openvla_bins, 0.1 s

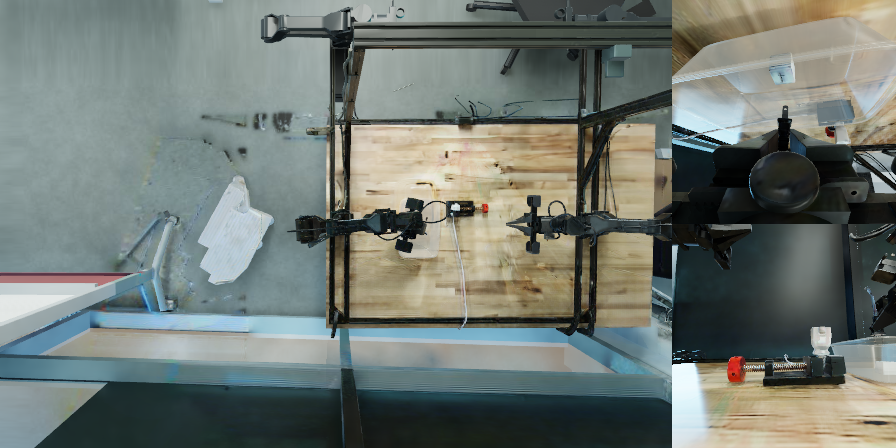R 300 14 1919, 68 14 72, 24 -97 -5, 12. Camera 2009, 0 5 -100

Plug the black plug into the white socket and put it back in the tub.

138 123 124 127 128 123 0
